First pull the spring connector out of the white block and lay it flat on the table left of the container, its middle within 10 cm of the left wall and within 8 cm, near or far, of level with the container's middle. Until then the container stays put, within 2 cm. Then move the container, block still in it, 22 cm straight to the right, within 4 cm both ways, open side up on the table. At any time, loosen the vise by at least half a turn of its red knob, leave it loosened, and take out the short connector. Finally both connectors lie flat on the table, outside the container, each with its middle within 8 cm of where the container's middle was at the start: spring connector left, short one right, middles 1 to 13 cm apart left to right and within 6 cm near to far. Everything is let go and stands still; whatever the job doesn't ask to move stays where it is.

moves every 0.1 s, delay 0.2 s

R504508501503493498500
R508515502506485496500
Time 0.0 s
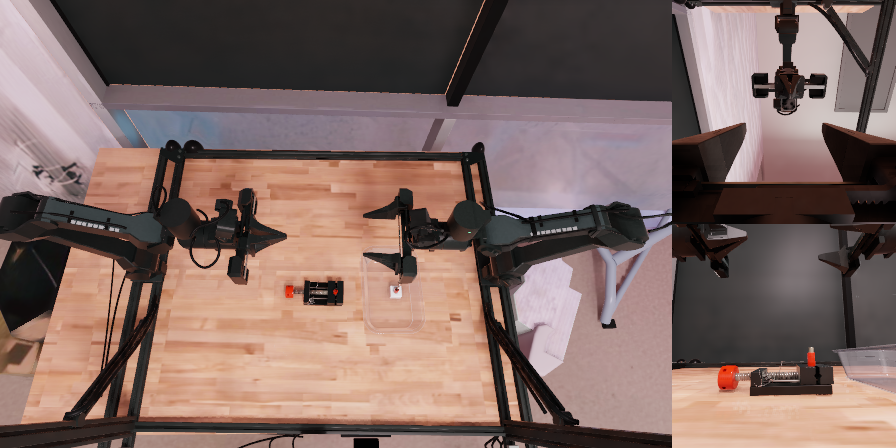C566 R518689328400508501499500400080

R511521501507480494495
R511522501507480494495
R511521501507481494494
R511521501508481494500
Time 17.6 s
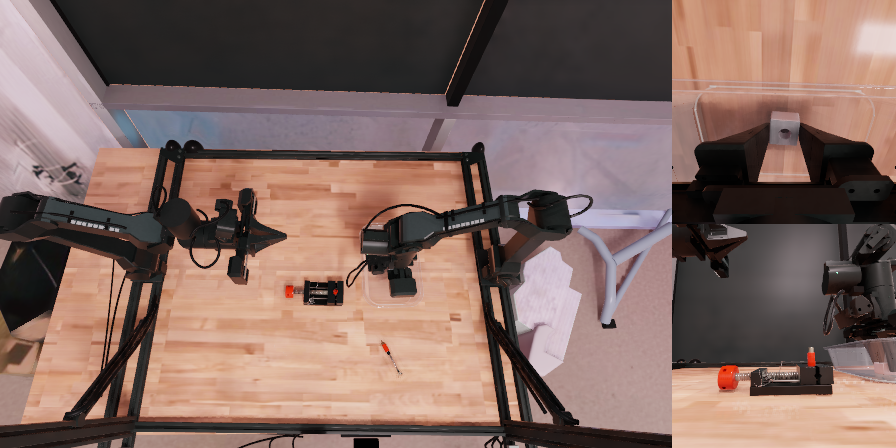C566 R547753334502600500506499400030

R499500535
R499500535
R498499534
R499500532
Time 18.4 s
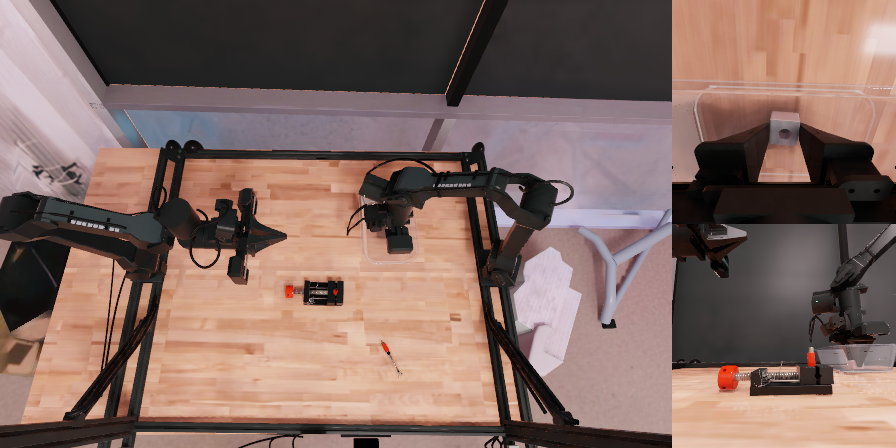C566 R547753359502600499506499400030

R500500511
R500500510
R499500509
R500500507
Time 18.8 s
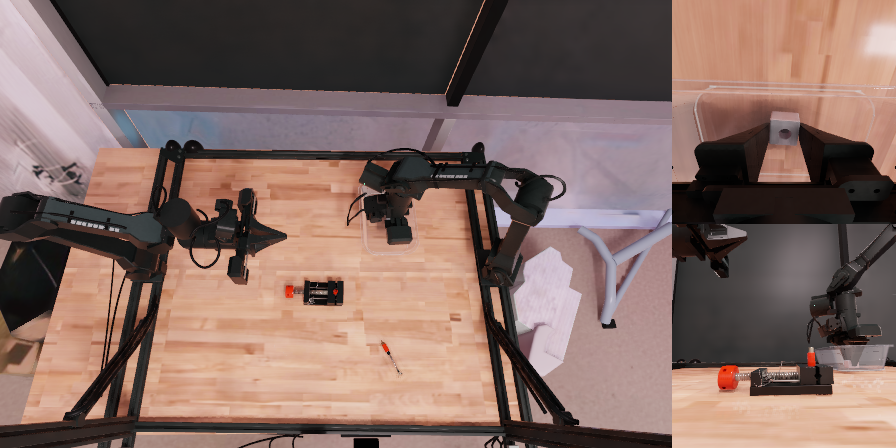C566 R547754366503600499507499400030

R500500506
R500500506
R500500506
R499499506
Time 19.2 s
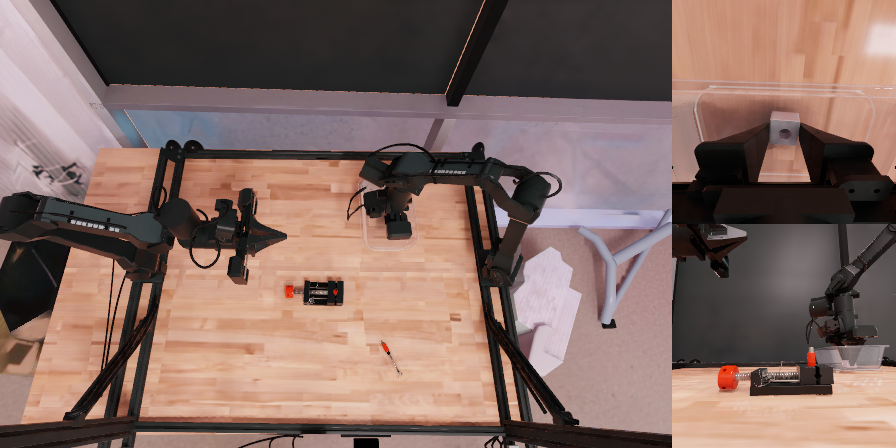C566 R547754368503600499507499400030

R500500503
hold
hold
hold
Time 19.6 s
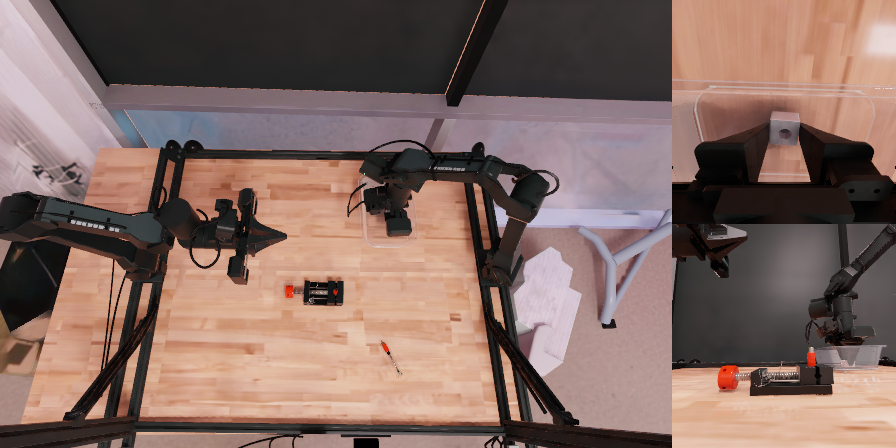C566 R547754370503600499507499400030

hold
R500503500
R500505500
R500505500
R500505500
R500503500
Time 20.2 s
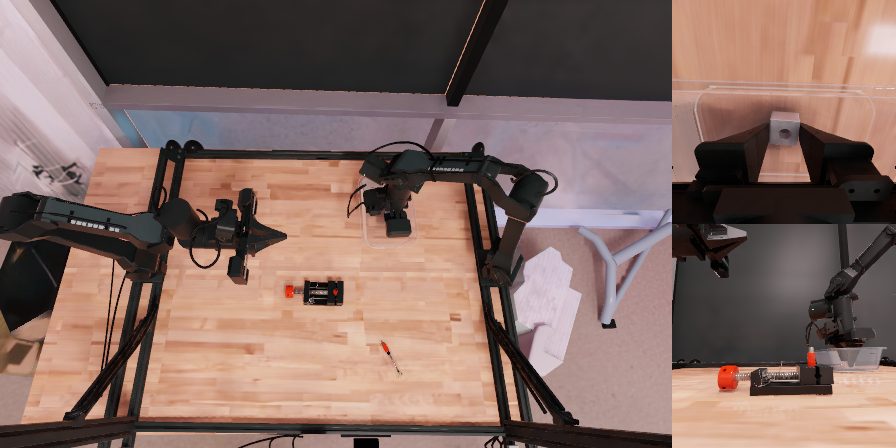C566 R547755370503600499507499400030

R500502500
R500501500499500501514
R500500500499500501511
R500500499500500500508
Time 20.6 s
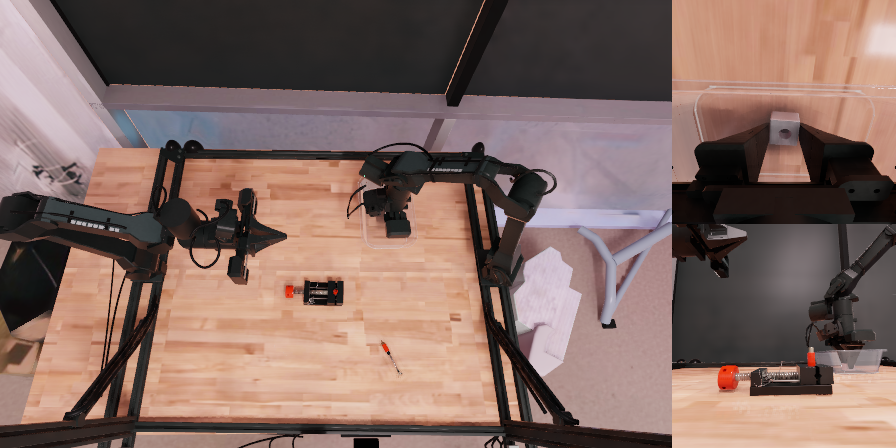C566 R547756370502600499507499400031

hold
hold
hold
R498486498
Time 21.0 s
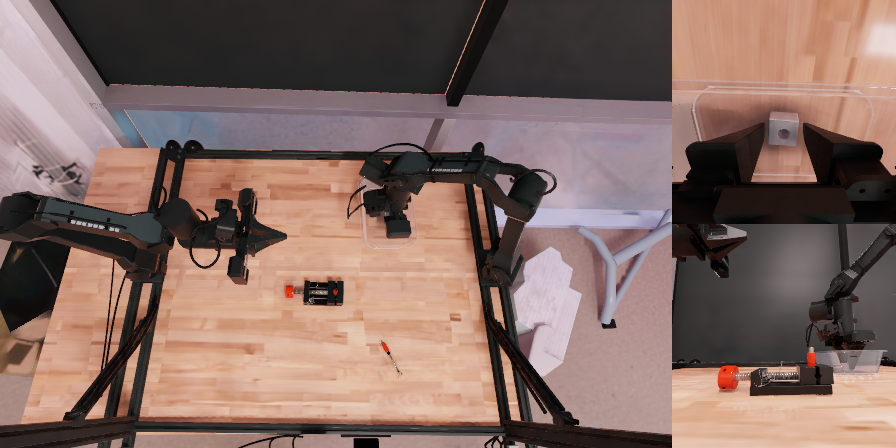C566 R547756370502600499507499400040

R496472496
R488460488503500503507
R482455481505499506507
R477466476506500507506
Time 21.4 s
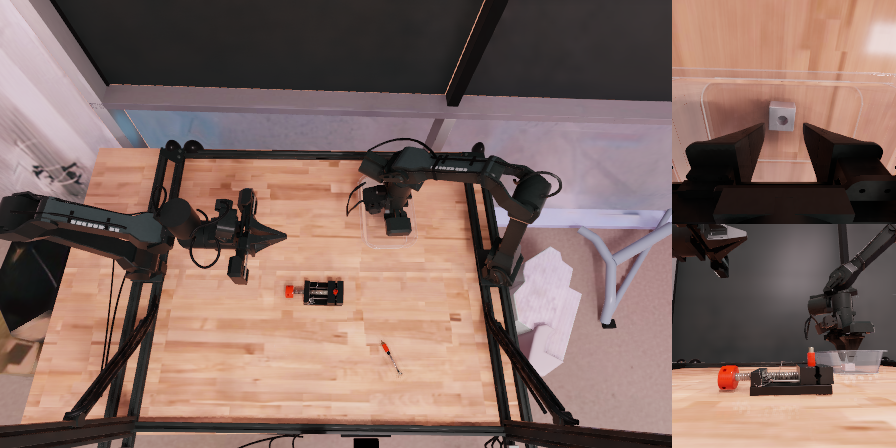C566 R545747368501600500507500400042

R476480475505500505500
R476487476504500504500
R475492475504500505500
R475498474504500504500
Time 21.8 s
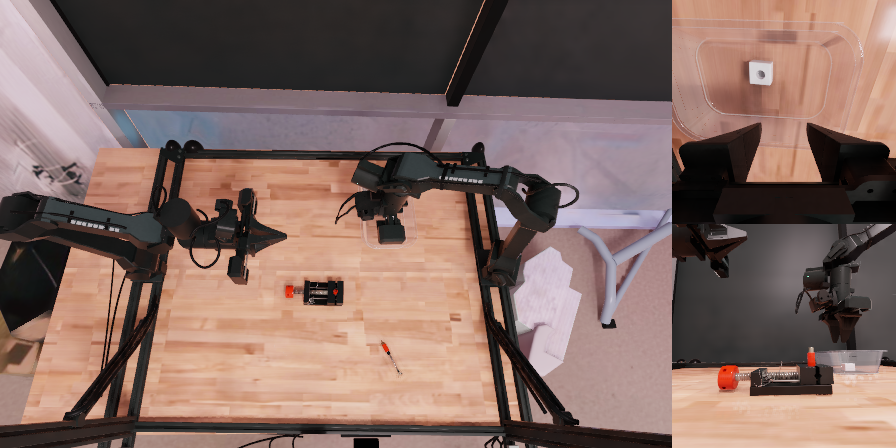C566 R535736358493599508507508401048

R475502473504500504500
R484501484502500503500
R484501484502500503500
R480501479503500503500
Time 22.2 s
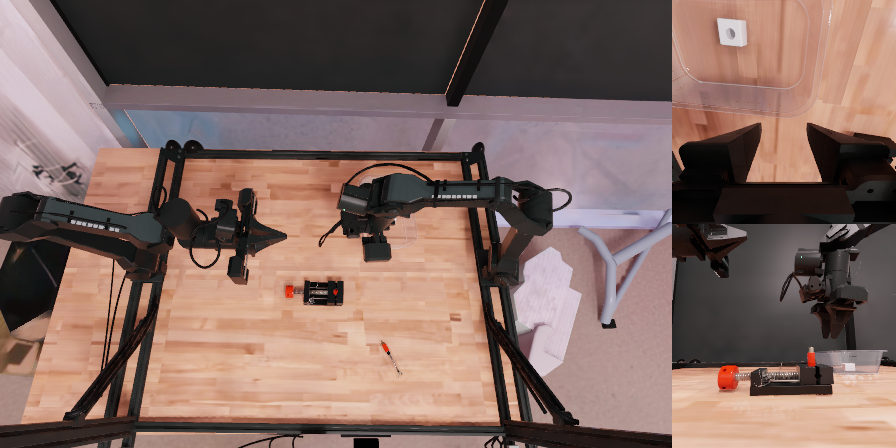C566 R526736348488599512507513401048

R474500472504500504500
R483500483502500503500
R484500484503500503500
R479501479504500503500
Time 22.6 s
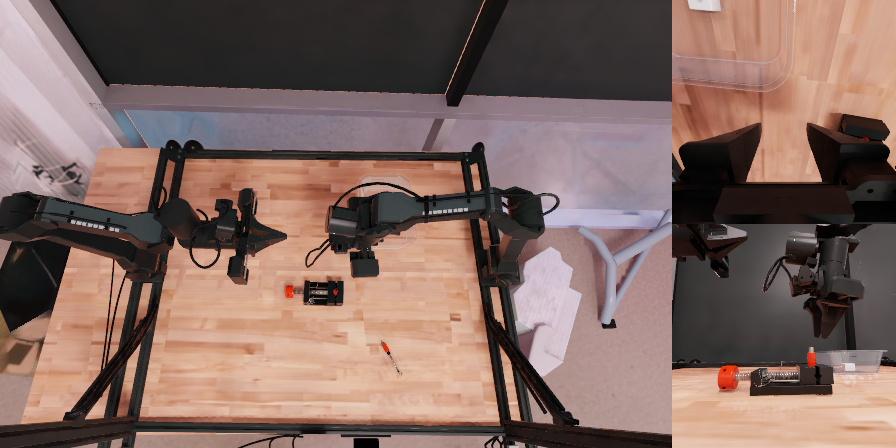C566 R518736340484597516506517402048

R473500472504499504500
R483500483502499503500
R485500484502500503500
R480501479503500503500
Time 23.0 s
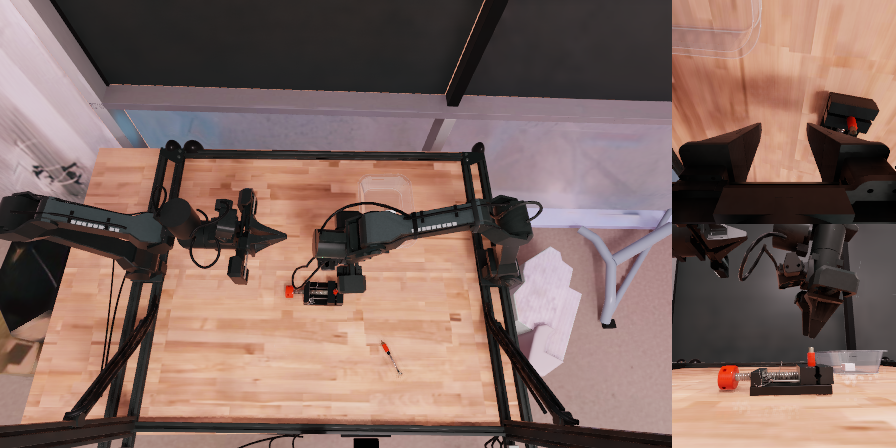C566 R510737332479596520506522403048

R474500471504500505500
R484500483503500503500
R484500484502500503500
R479500479503500503500
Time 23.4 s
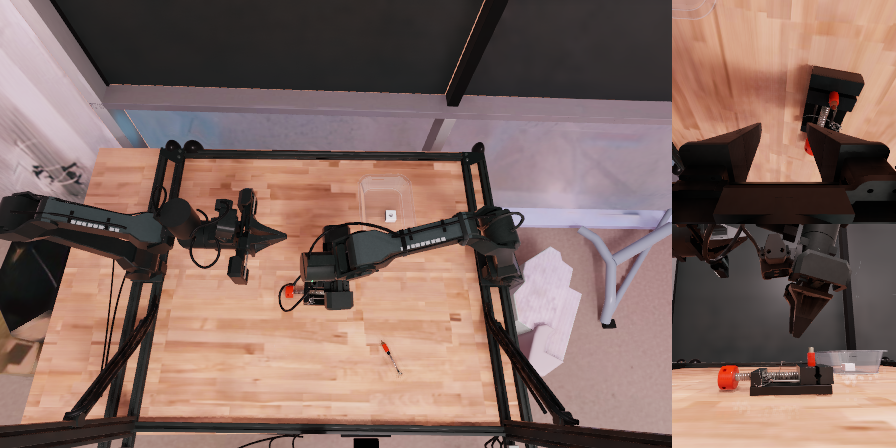C566 R502737324475594525505527404048

R475500472504500504500
R484500482502500503500
R483504488503500503500
R480508488503500504500
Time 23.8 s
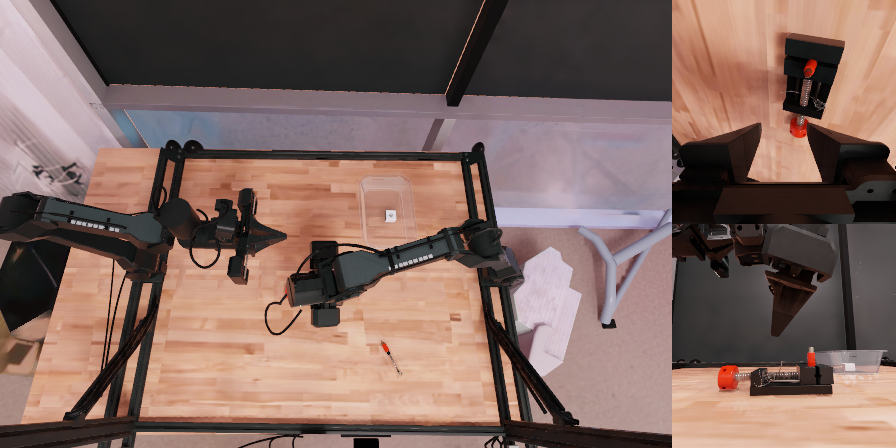C566 R494737316471591528504531405048

R479508485504499504500
R483507487503500503500
R489505492
R493507497501500502500
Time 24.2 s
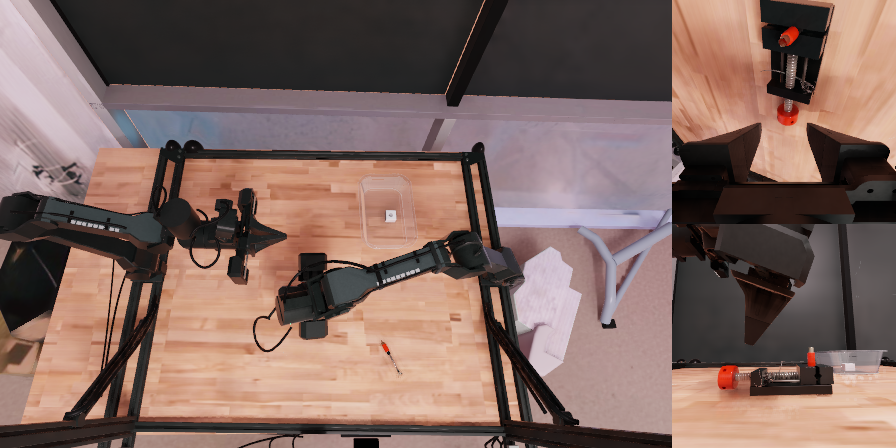C566 R486741311467589533503536407048

R495509501
R495509502501500501500
R496506501
R496505501501500501500
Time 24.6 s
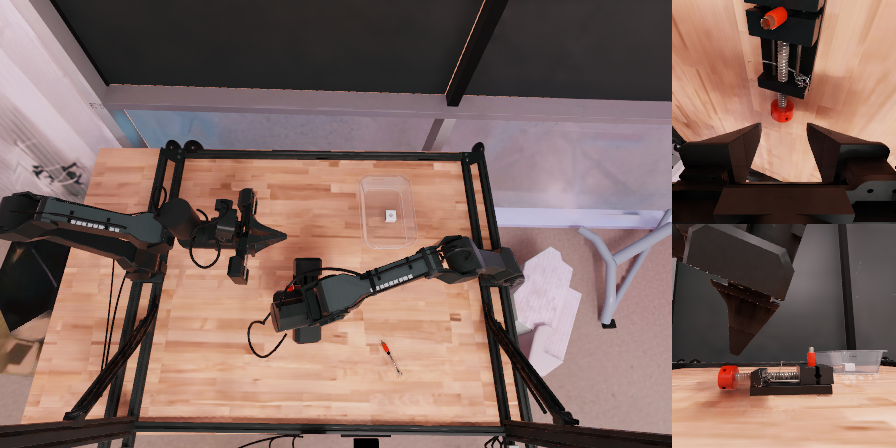C566 R484744311465588533502536407048

R497505501
R497505501501499501500
R497507501
R498505501
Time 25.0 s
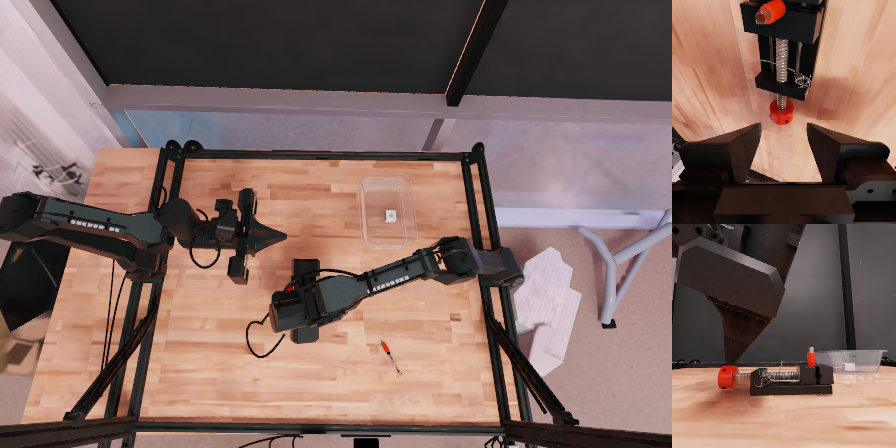C566 R483746311464587534502537407048

hold
hold
hold
hold
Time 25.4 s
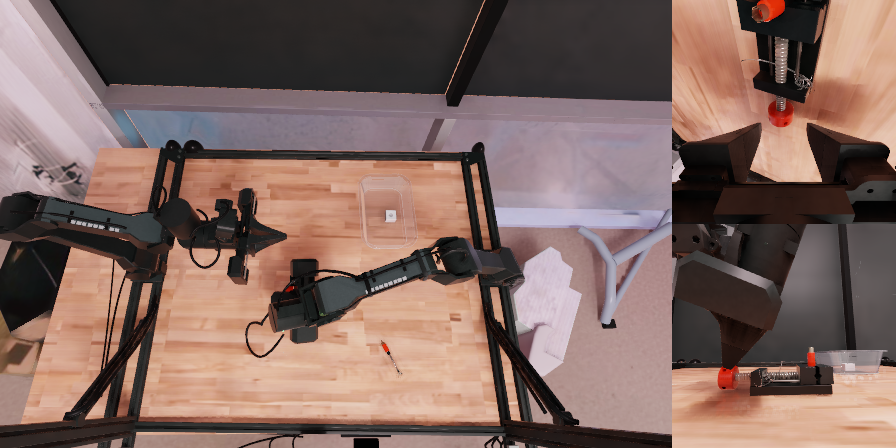C566 R482747311464587534502538407048

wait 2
R497506503506501501495
R495510505510501501495
R494511506511501501500
R495509505508501501495
R496506506507501501495
R497505504506501500500
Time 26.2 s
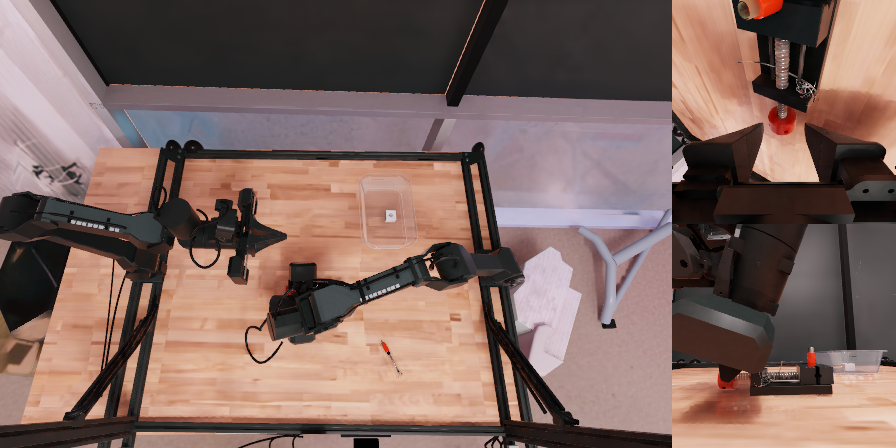C566 R480751314464581546501550413042

R497505503505501500500
R497504503504500500500
R498504503503500500500
R499501501501500500474
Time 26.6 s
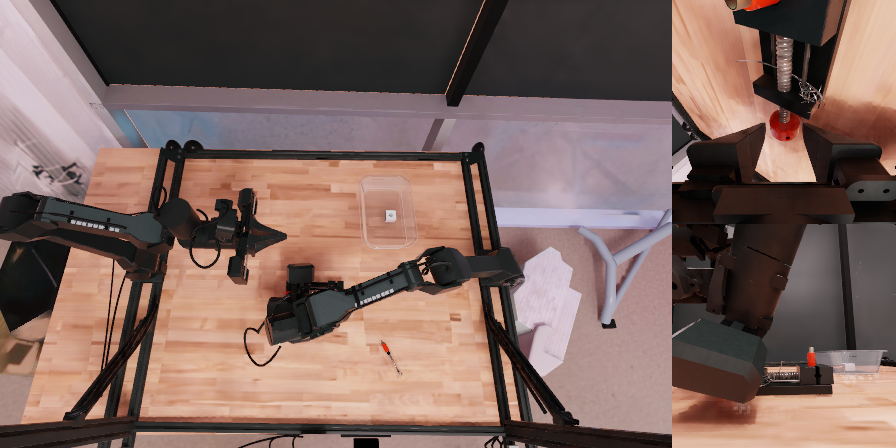C566 R479753315464577552500556417039

R500500500500500500474
R500500500500500501481
R500500500500500501481
R500500499500500500481
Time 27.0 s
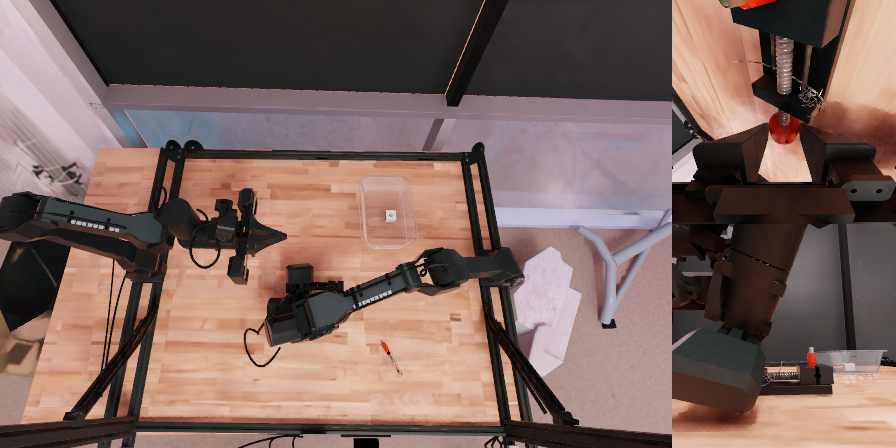C566 R479753316464577553500557418032

R499500499491500500490
R500500500483500500490
R500501500478500500490
R500501498478500500490
